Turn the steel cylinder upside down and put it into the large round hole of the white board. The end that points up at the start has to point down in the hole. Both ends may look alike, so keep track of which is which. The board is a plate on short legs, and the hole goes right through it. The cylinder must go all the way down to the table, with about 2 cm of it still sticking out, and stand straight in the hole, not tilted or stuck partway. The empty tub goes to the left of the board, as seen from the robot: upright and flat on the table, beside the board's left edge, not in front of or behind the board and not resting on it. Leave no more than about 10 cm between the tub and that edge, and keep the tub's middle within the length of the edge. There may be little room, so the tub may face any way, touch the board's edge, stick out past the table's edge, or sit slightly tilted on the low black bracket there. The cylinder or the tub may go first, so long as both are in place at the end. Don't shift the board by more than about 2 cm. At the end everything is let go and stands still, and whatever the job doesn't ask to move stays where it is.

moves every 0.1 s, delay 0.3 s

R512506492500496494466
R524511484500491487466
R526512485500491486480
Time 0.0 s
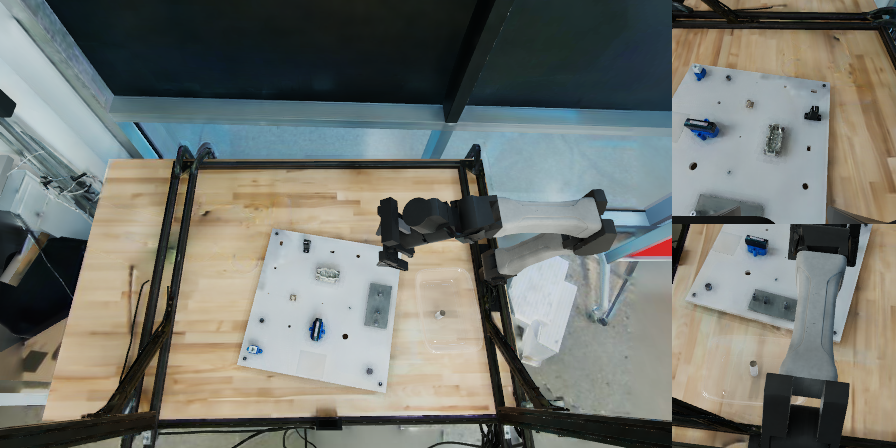C566 R527718325426567502501498600074

R534516481501489482500
R540521479502487479505
R536520482502489481500
R538522481503488479500
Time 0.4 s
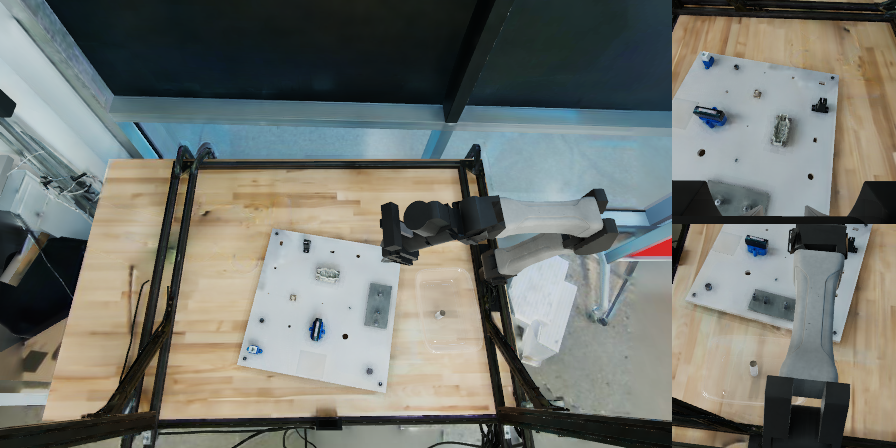C566 R530718322430571499497498600039

R541523481504487477500
R535520484503489480500
R538522483504488478500
R541523483505488477500
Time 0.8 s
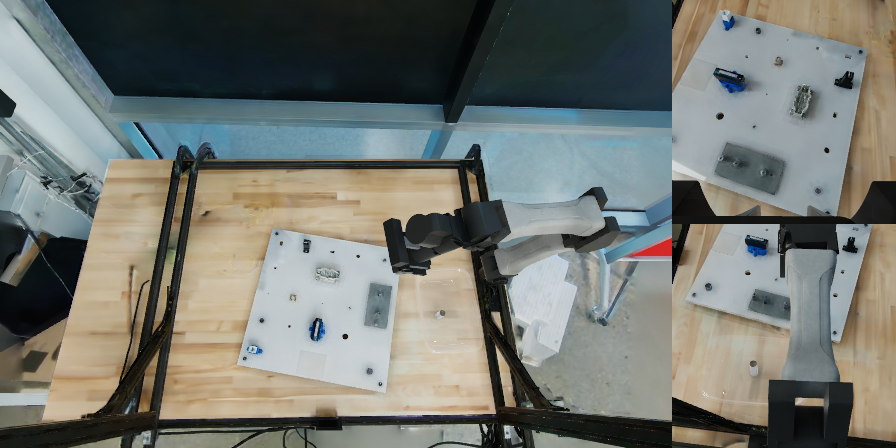C566 R539722315441580493485498599040

R534519486505490480500
R537521485506489479500
R538522486507489478500
R532518490507491482500
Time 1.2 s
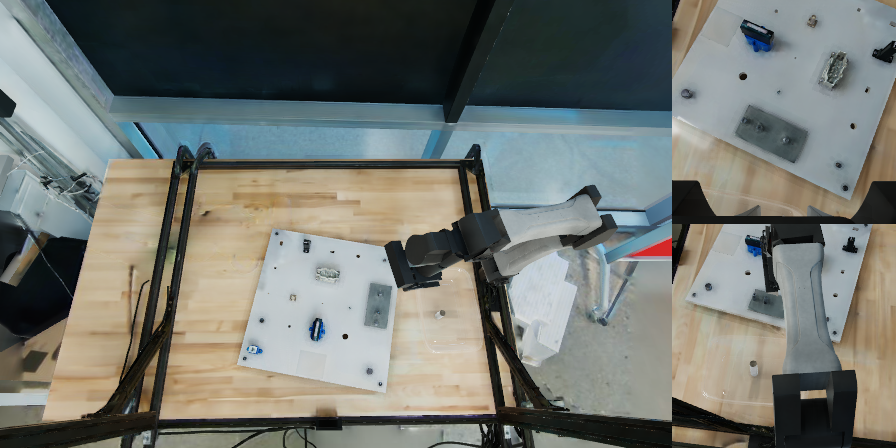C566 R548727308457589489473499596040

R534521489508491480500
R536524490510491479500
R530522493509494482500
R530526494510494481500
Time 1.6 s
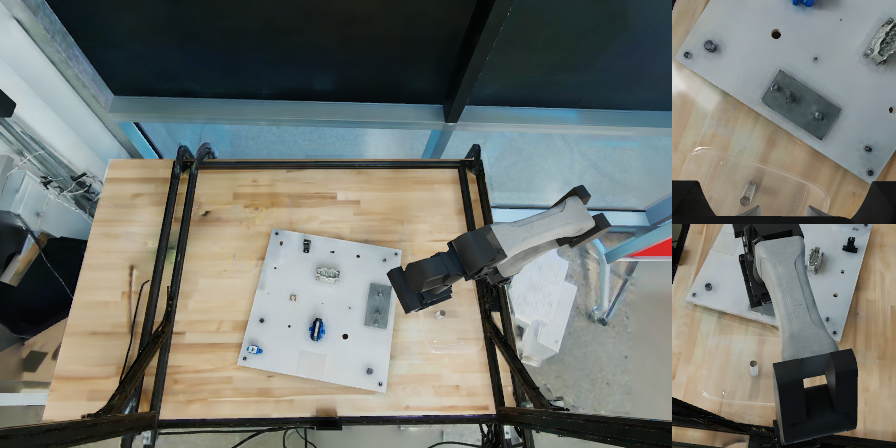C566 R556732302473595488460500592040

R528528498510495482500
R527530499511495481500
R525529500511496482500
R520524501510497485500
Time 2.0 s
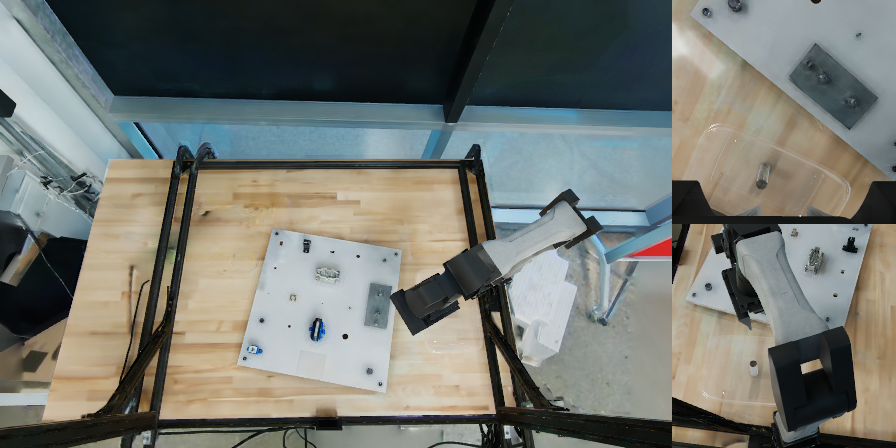C566 R563737297487599492451501587040

R517521503509499488500
R516518503508499489500
R515516504507499490500
R513515504507499491500
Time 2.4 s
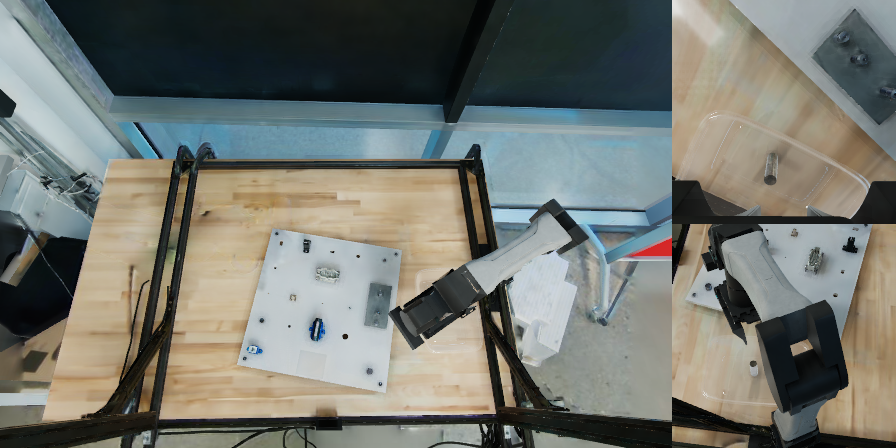C566 R567744295500600499446501584040

R513515504507499491500
R513515504507499491500
R512514505506500492500
R511511505505500493500
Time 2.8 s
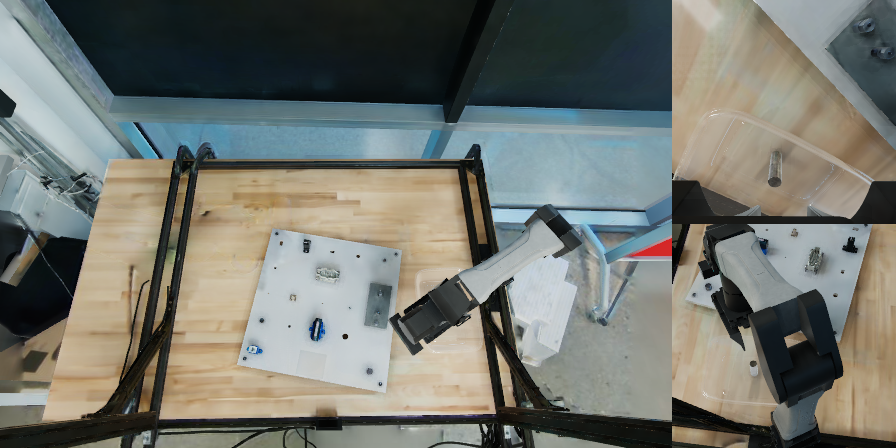C566 R569747294506600502445501583040

R509508505505501495500
R508507504504501495500
R508507505504501495500
R508507505504501495500
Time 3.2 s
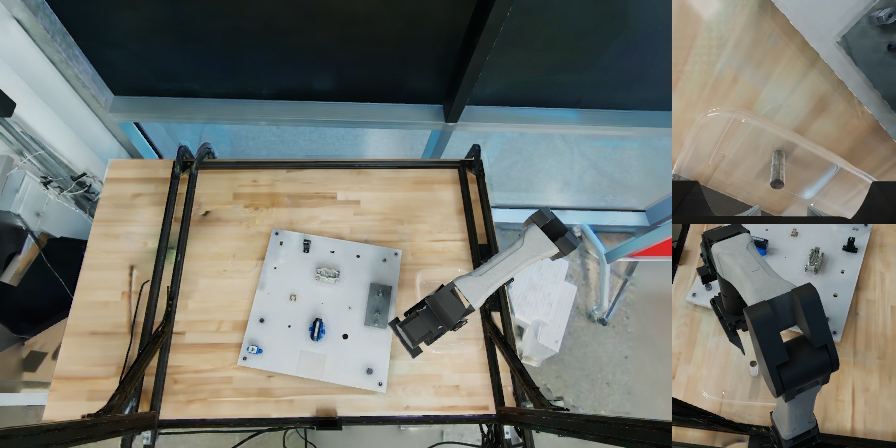C566 R570749294509599504444501583040

R508506505504500496500
R505503503502500498500
R503501502
hold
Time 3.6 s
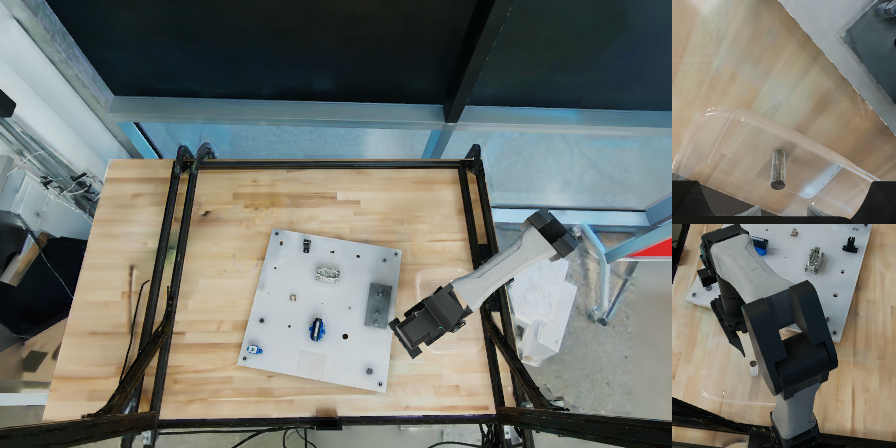C566 R571750294511599506444501583040

hold
hold
hold
R502508499501499498494
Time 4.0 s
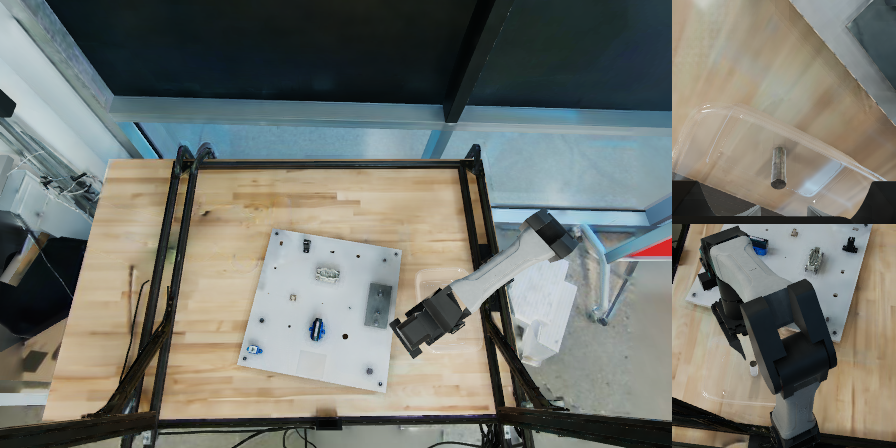C566 R572751295513599507444501583040

R505516498503498497494
R504516498502498497500
R502518496502498497500
R498517495501499499500
R497514495
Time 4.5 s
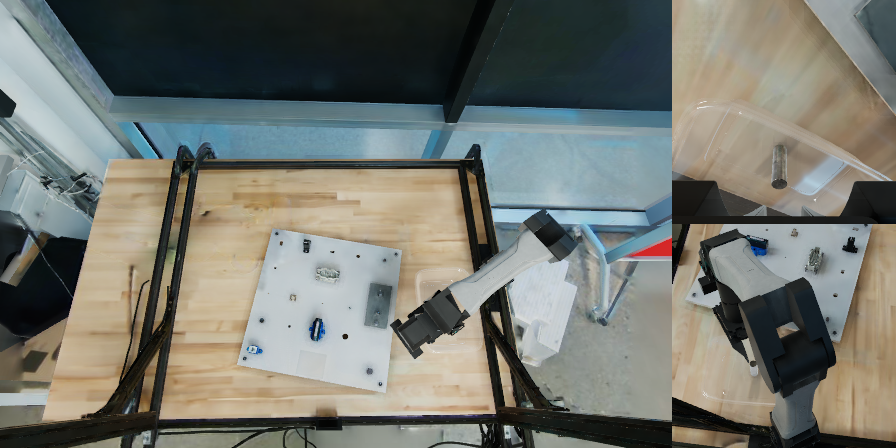C566 R574753295515598509444501583030

R497514496500499499500
R496513497
R496514497500499499500
R497513497
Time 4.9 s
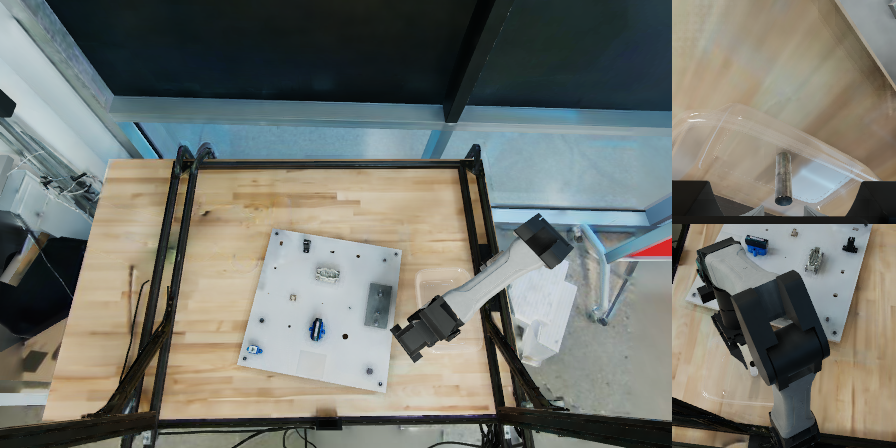C566 R575758295519597512442501582034

R496513497500499499500
R496512497
R497511497500499499500
R497508497
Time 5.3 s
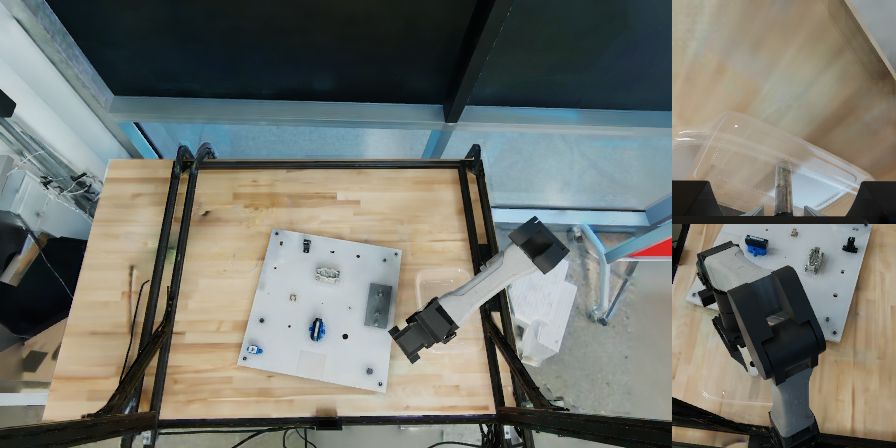C566 R575761295520597514442501581034

R497506497
R497504497
R497504498
R497504498
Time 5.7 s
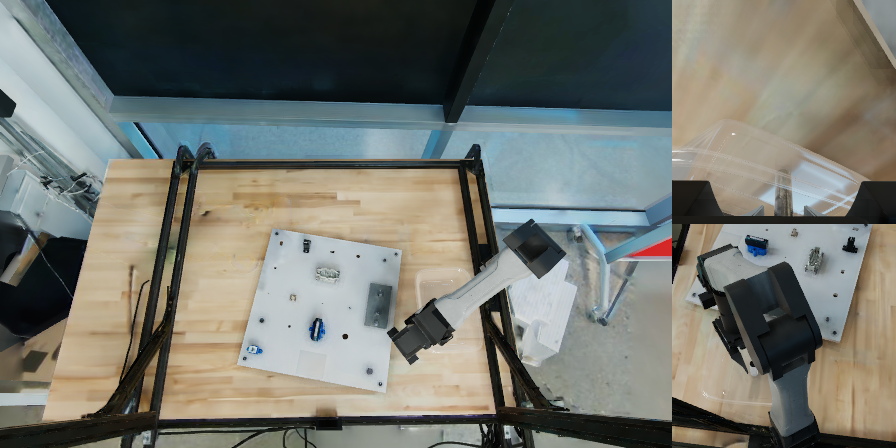C566 R575763295522597514442501581034

R497503498
R498503498
R499502498
R499501499
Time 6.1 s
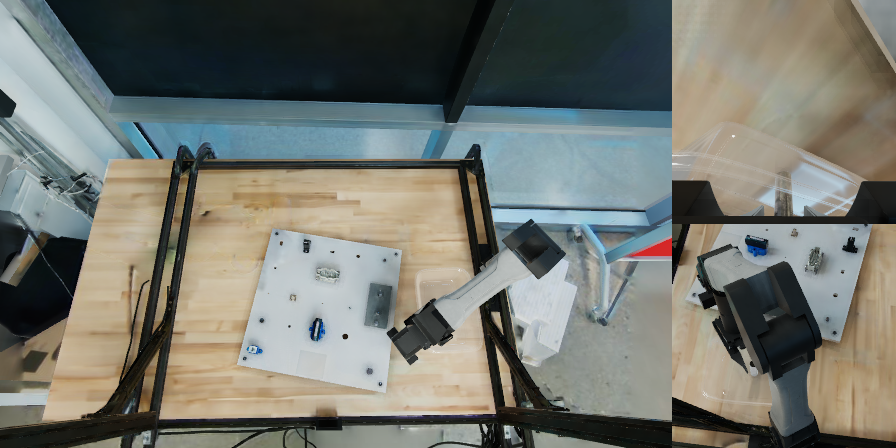C566 R575764295521597514442501581034

hold
hold
hold
R500499500500500500466
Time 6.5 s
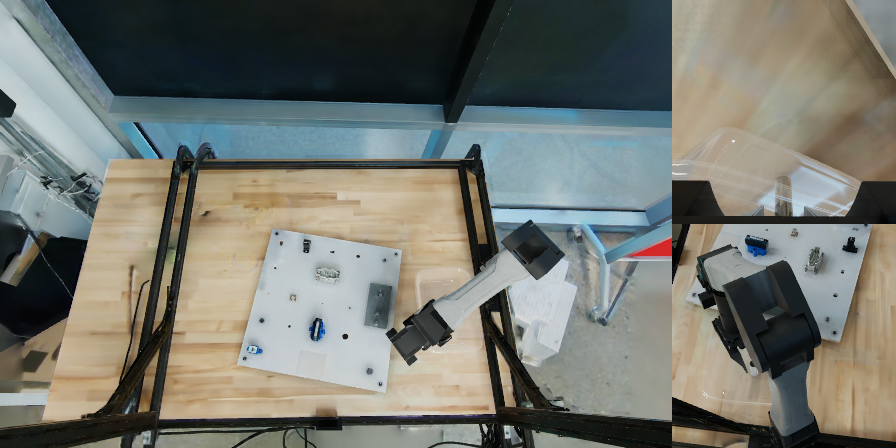C566 R574764294521597514442501581034

R500499500500500500466
R500499500500500500481
R500499500500500500487
R500500500500500500487
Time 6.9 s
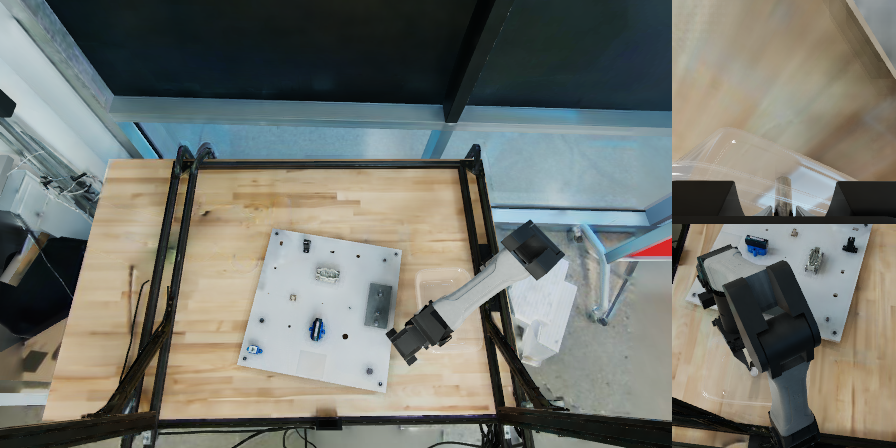C566 R574764294521597514442501581017

R500499500500500500487
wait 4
R500476500495502507490
R499452499491504513490
R499431500487507519490
R499420501485508521490
R496435510487512520490
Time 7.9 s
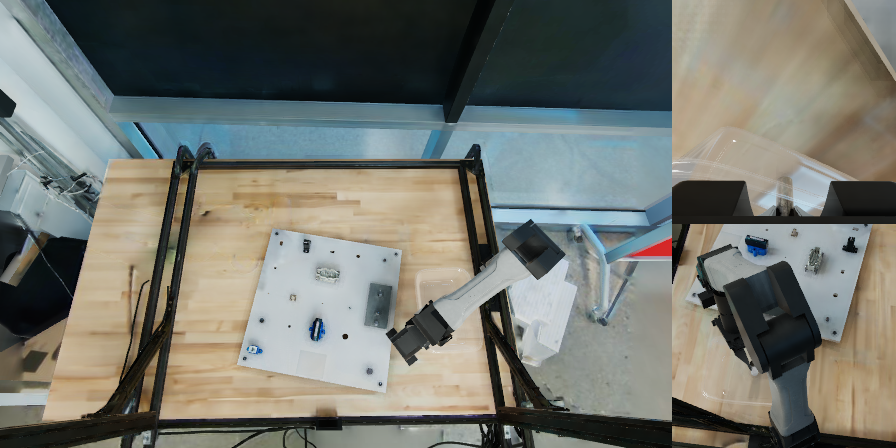C566 R574764294520597514442501581013

R495453520489515517490
R492472531492519515490
R487481534492519516490
R484488535493519517490
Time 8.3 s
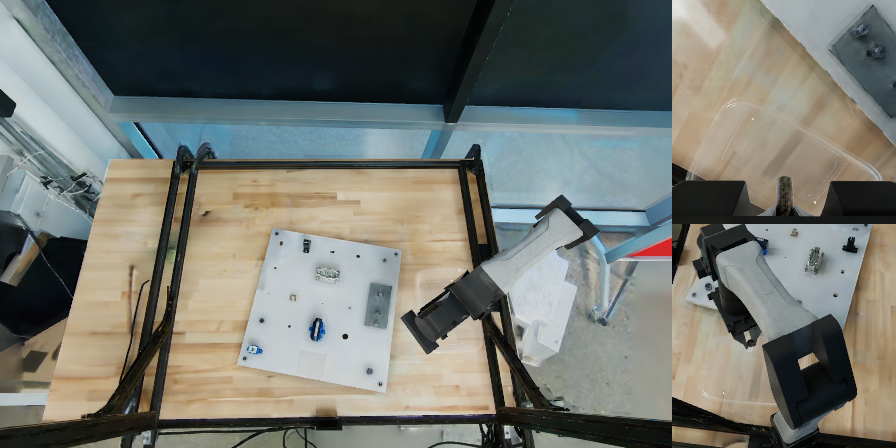C566 R572742293496600497444501583013

R481493536493519518490
R477496536494517520490
R474497536494517521490
R472497536495516522490
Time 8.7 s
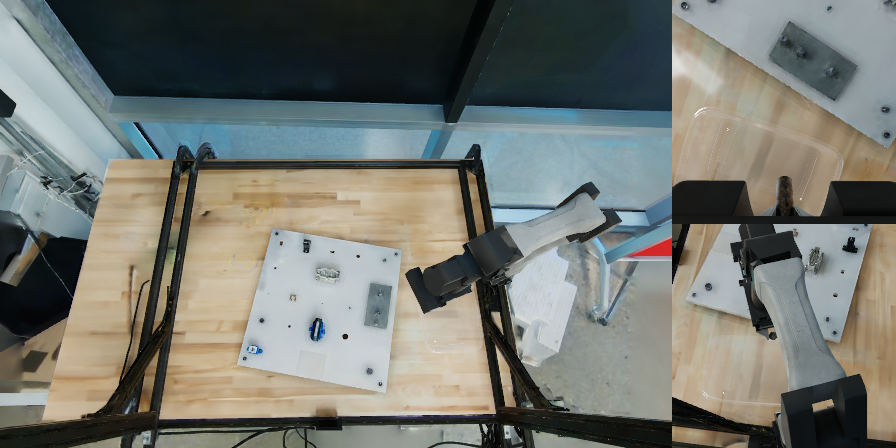C566 R569734304479597491463501593013

R470497535496515523490
R469496535497515524490
R468495535498515525490
R467494536499515526490
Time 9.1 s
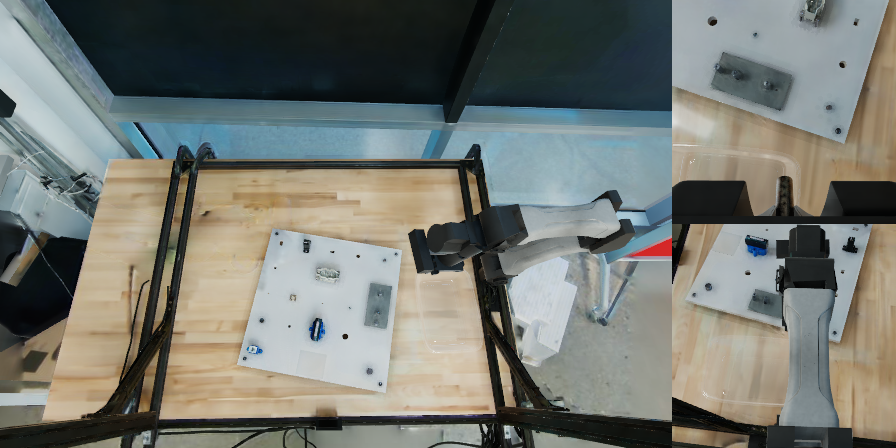C566 R564734320459591495488499599013

R466493537500515526490
R466493538502515526490
R466493539504515526490
R466494540505516527490
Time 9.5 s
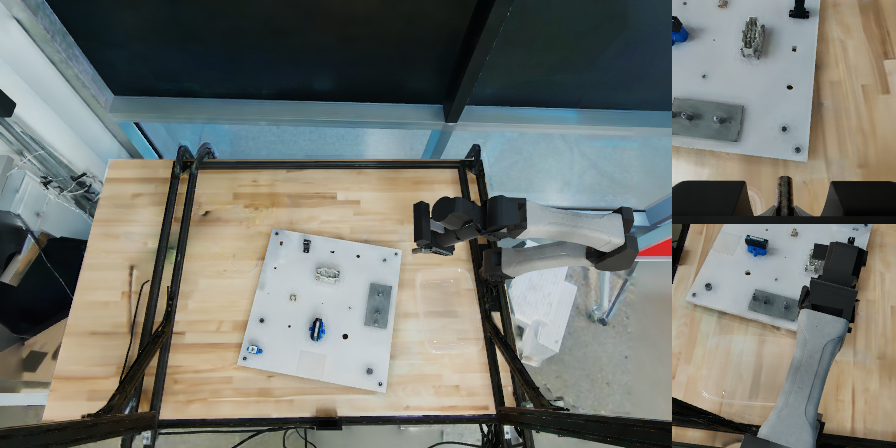C566 R559735331445583504506500600013

R467495542506517527490
R473490530505513522490
R475492531506513522490
R476496535507515523490
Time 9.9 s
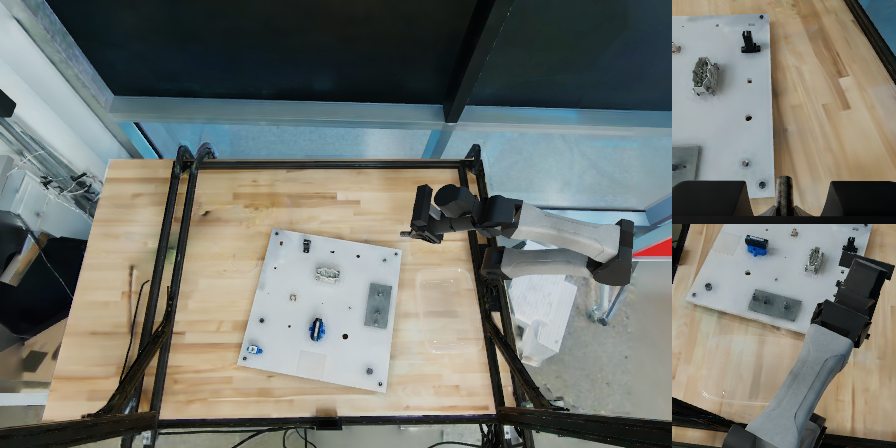C566 R552739345432570519525499597013

R481499533506514520490
R487507529505513517490
R487510525506511517490
R490512522505509515490
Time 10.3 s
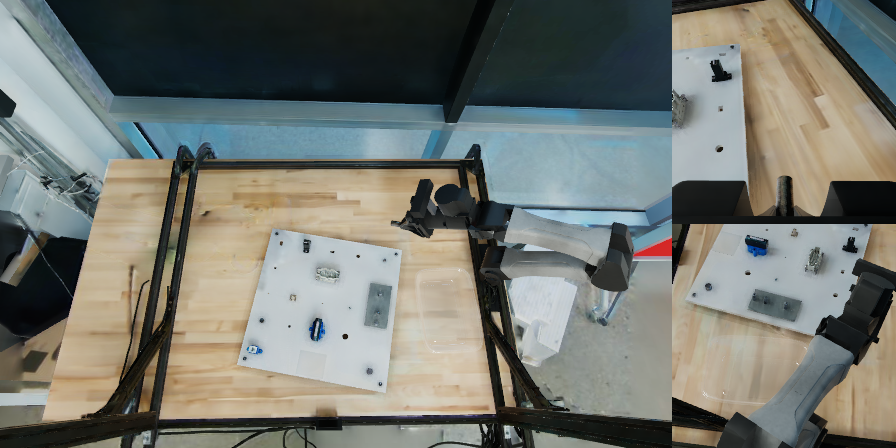C566 R548744354425559530536499593013

R493518520504509513490
R493514520505508513490
R492511519505507513490
R492500515505506512490
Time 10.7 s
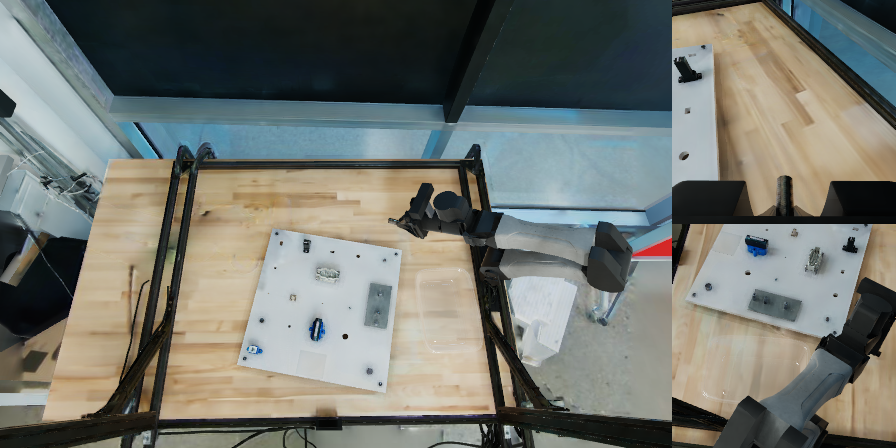C566 R548752358425554538544498590013

R490494514505505513490
R489492513505504513490
R491494511503504511490
R494498509502503509490
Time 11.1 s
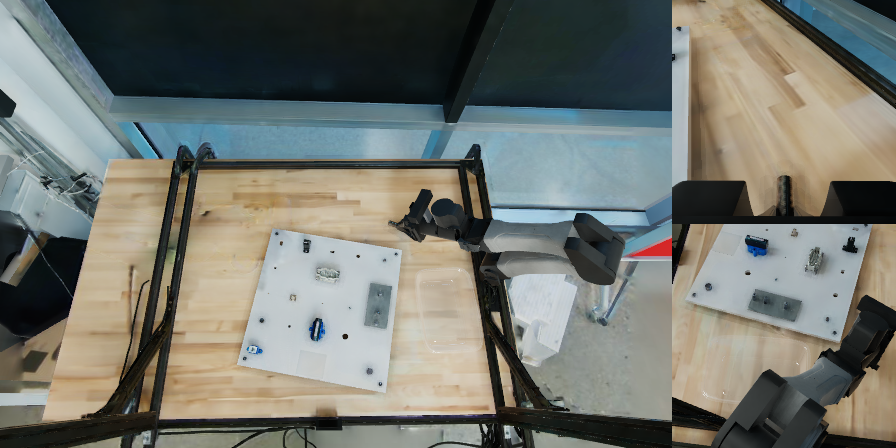C566 R549764361426552542548498587013

R493495508502503509490
R493496507502502508490
R494494506502502507490
R496496505501502506490
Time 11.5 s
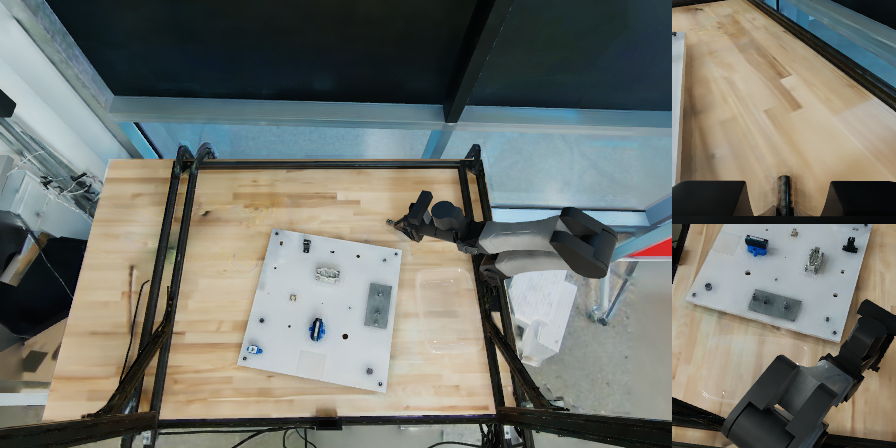C566 R549766363425548544550498587013

R498499504501502505490
R499502503500502505490
R500505503500502504490
R501504502499502503490
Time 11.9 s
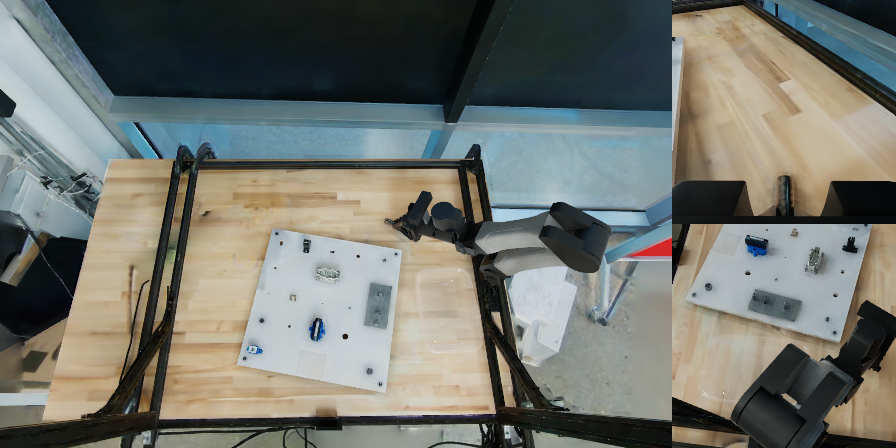C566 R547767364423546545550498587013

R502504501499502502490
R504503500498502501490
R504503500498502500490
R504503500498502500490
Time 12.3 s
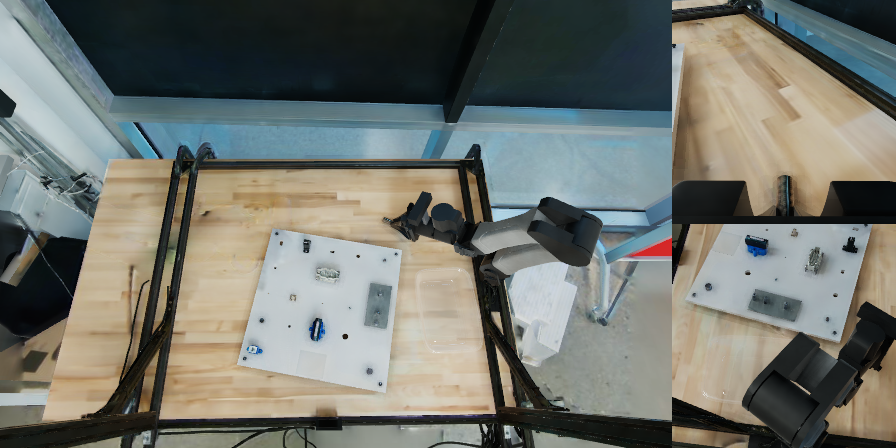C566 R546767365422542546550498586013

R504503500498502500490
R504503500498502500490
R504503500
R503503499
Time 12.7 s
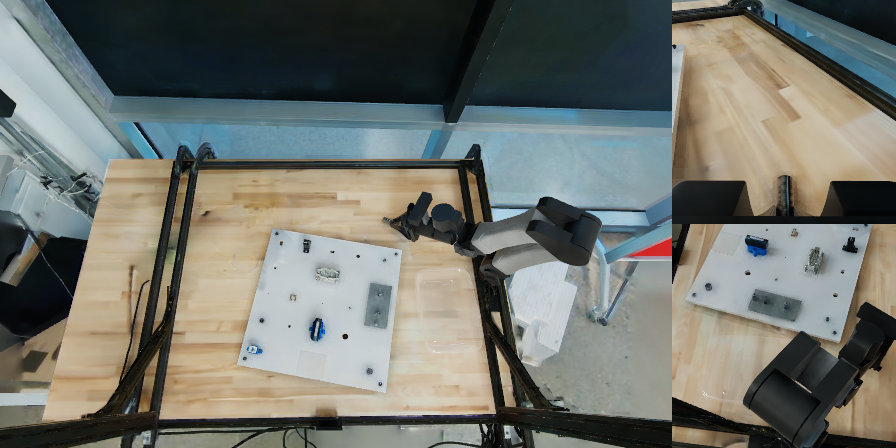C566 R546767365422541547550498586013

R503503499
R503503499
R503503499
R502503499
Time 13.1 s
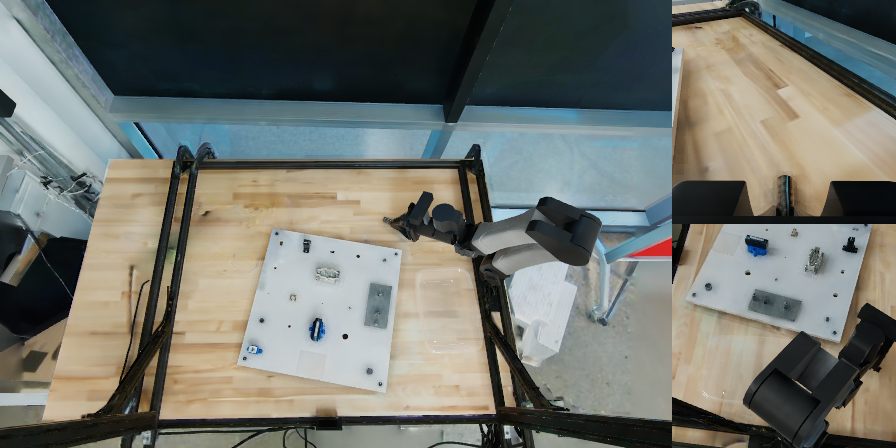C566 R546767365422541547551500586013

R502503499
R501503499
R501503499
R501503499
R501503499
R501503500
R501503500
R501503499
R501503499
R501501500499500499521
R502500500499500499521
R501497500495500492520
R497488502493500488500
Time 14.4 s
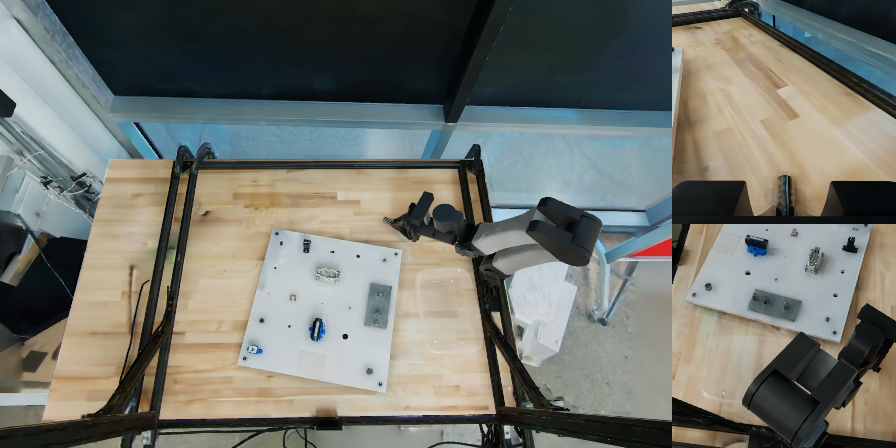C566 R547767365422541547551500586013

R496487503490500483500
R496487502489500481500
R498492500488500480500
R500496499487499479500
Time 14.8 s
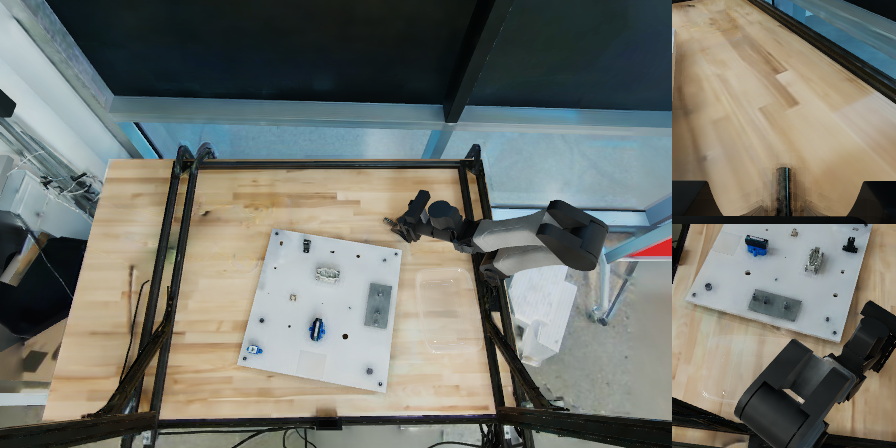C566 R548768364427552544552500586034

R500499498487499479500
R499497499487499480500
R496494500488499481500
R494492501489499482500
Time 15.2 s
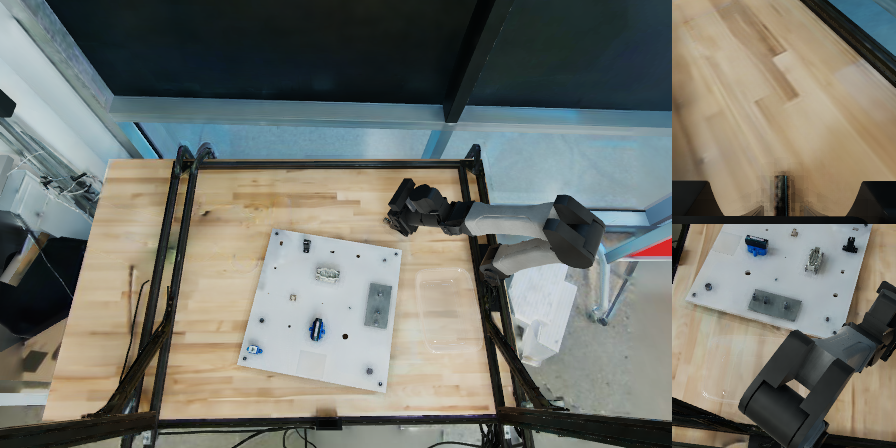C566 R547767365442573536552499585034

R493491502489499483500
R494491502489499483500
R493492502489500483500
R493492502489500483500
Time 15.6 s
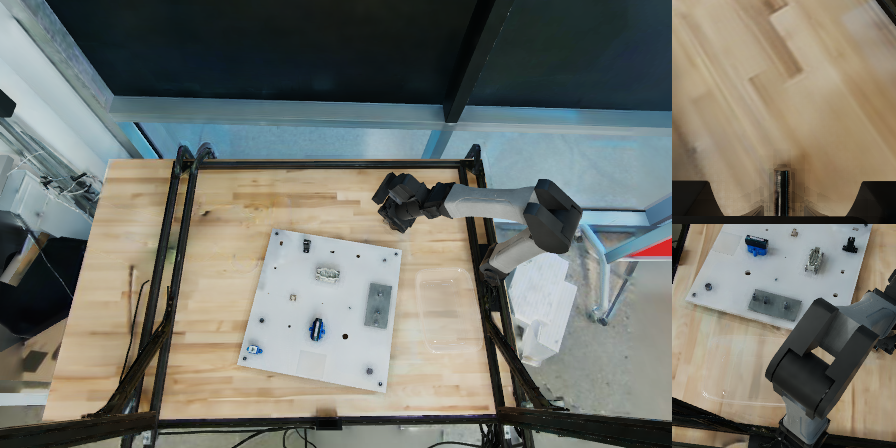C566 R548768365460588525552500585034

R493493502489500483500
R492493502489500483500
R492493503489500483500
R492493503489500484500
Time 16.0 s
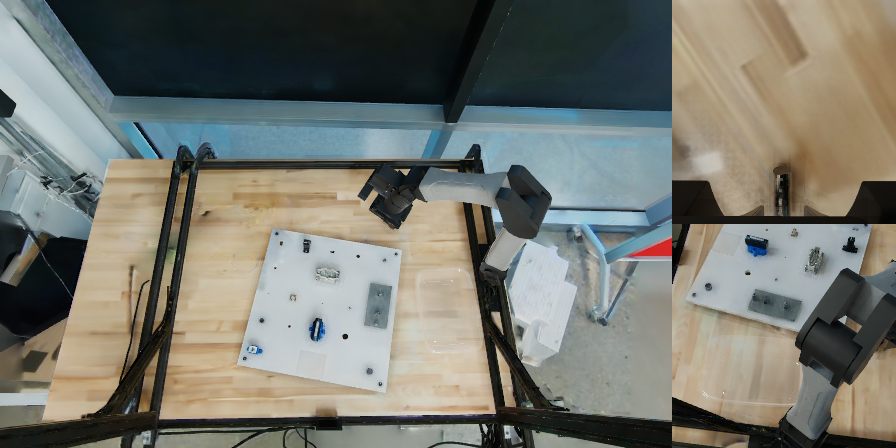C566 R548768365482598511552500585034

R492493502490500484500
R493494502489500484500
R493495502489500483500
R493496502489500483500
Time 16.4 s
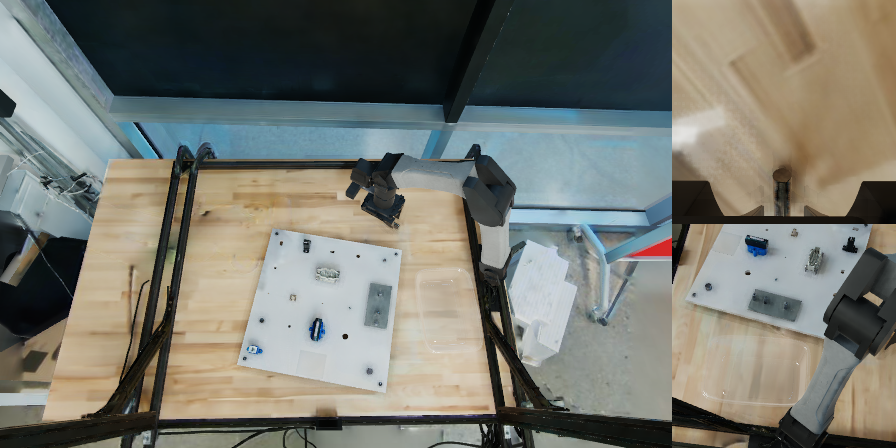C566 R547768365507600495552500585034

R494496502493500490500
R494496501497500497500
R494496501
R488498505502500505500
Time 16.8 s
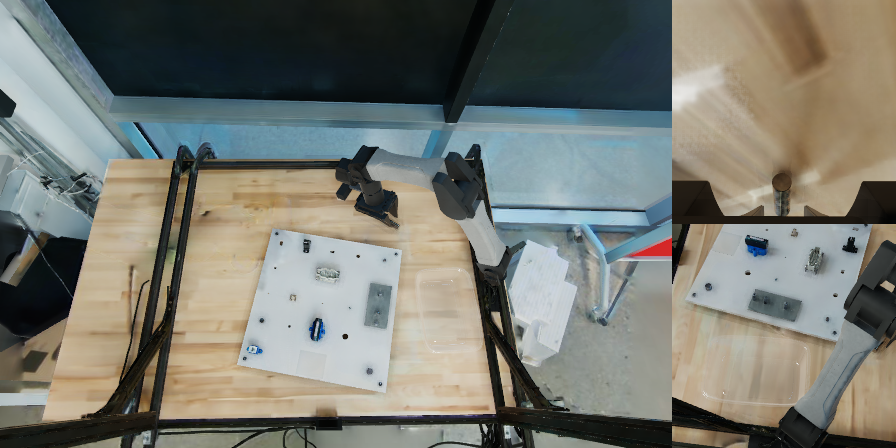C566 R547768365527595483552500585034

R484502507503500508500
R482503508504500509500
R484505507504500508500
R486505506503500507500
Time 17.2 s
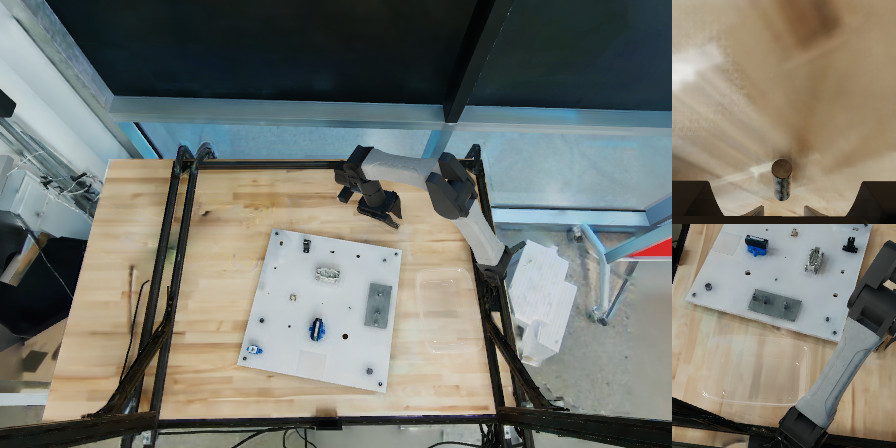C566 R550766363536590478552500585034

R490503505502500505500
R493502503501500503500
R497501501
hold
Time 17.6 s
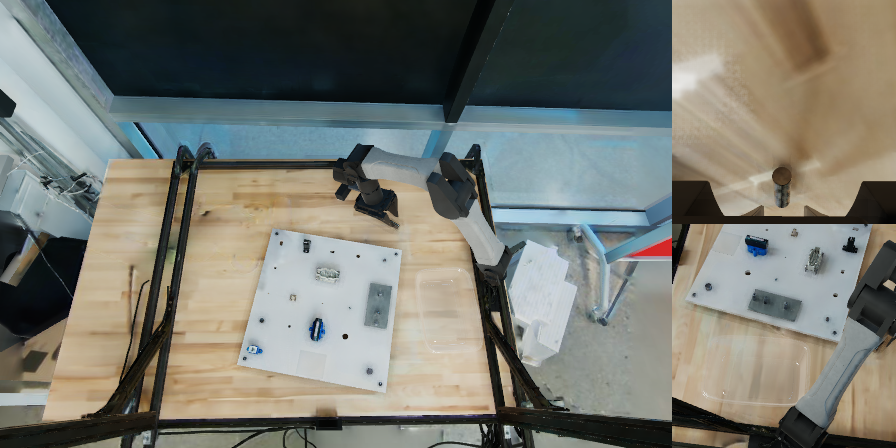C566 R547767365532593480552500585034

hold
R502500499
R502500499
R502500499
